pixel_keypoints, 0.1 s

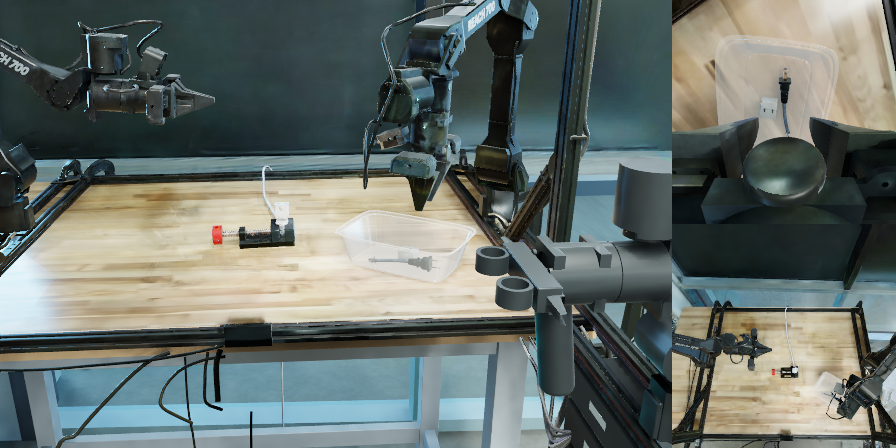R 143 -40 1084, -2 93 36, -41 32 -86, 49. Camera 461, -1 -94 -34

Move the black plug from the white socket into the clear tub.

done
